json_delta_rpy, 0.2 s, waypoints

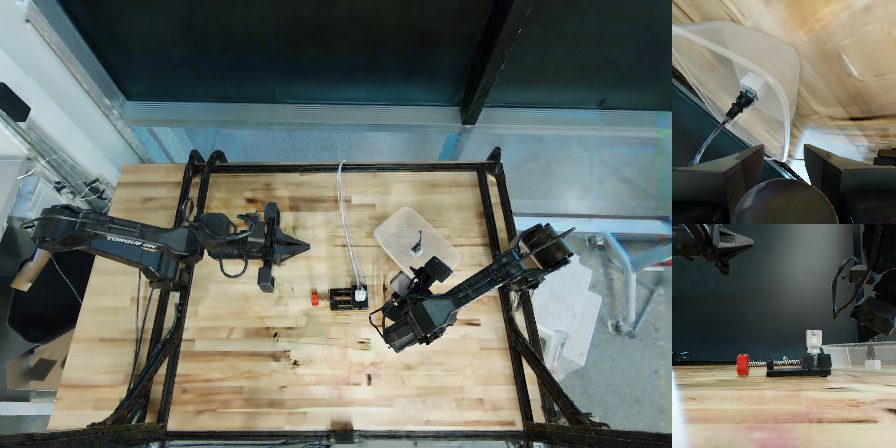R 295 7 83, 13 -76 -64, 65 56 -52, 35. Camera 468 305 1019, 1 -43 -90, -100 -1 -1

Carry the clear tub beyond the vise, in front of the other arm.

{"arm": {"position": {"x": 0.1, "y": -1.6, "z": -1.5}, "rotation": {"roll": 0.1, "pitch": 0.2, "yaw": 0.1}, "grip": 0.45}}
